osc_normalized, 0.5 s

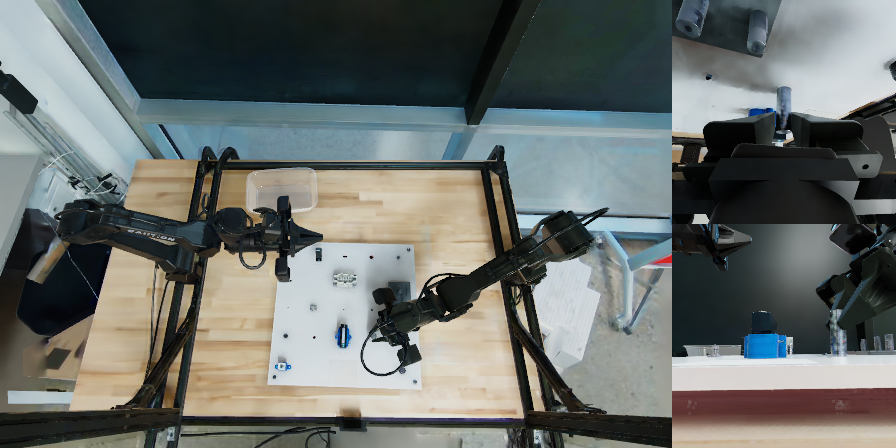R 405 168 65, 66 23 -71, -33 94 0, 16. Camera 500 314 1046, 0 -42 -91, -100 1 0

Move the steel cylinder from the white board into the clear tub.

[0.008, 0.000, 0.159, 0.000, 0.000, 0.000, 1.00]
